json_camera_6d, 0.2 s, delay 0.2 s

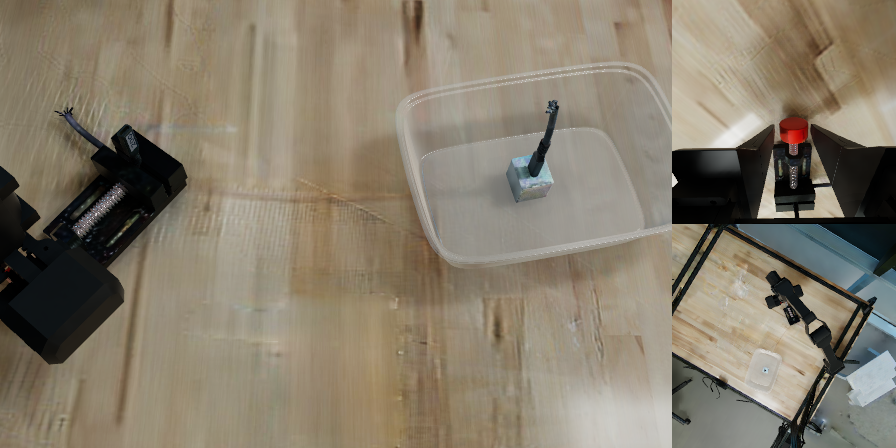R -221 38 562, -4 44 90, -78 -58 25, 42. Camera 552, 2 -46 -89
{"arm": {"position": [-0.221, 0.038, 0.562], "rotation": [-0.628, 0.688, -0.363, -0.777, -0.579, 0.246], "gripper": 0.042}}

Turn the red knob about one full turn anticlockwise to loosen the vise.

{"arm": {"position": [-0.220, 0.039, 0.563], "rotation": [-0.633, 0.683, -0.365, -0.720, -0.692, -0.045], "gripper": 0.042}}
